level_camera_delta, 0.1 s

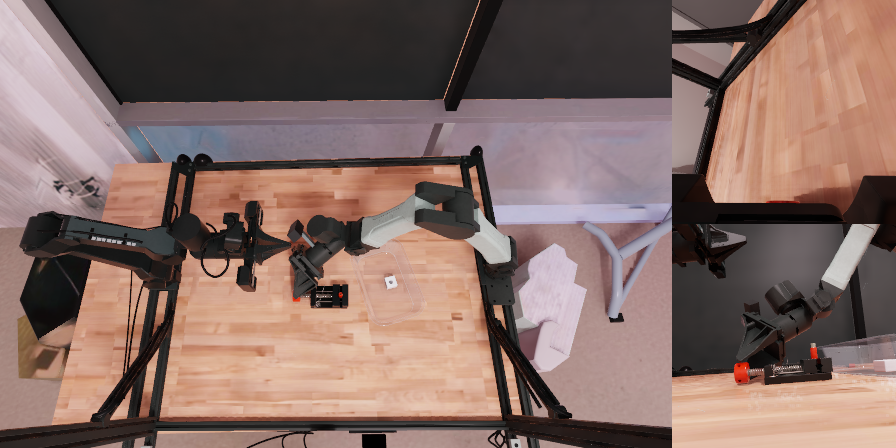R -94 1035 263, -76 42 -50, 0 76 65, 41. Camera 1062, 1 91 41, 100 -1 0

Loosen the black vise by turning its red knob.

R499499511516502498505
